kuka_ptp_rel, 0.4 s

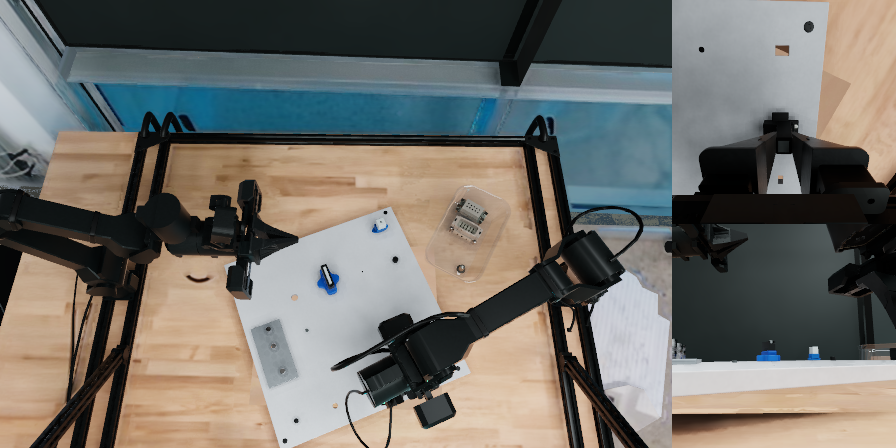R joints 28 115 88 -63 0 5, 329 180 65, 0 0 -100, -41 91 0, 13. Camera 456 314 1014, 2 -42 -91, -100 -3 -1

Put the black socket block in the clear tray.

PTP_REL {A1 -2.36, A2 -6.20, A3 1.49, A4 -7.59, A5 0.01, A6 -2.37}
GRIP(0.0)
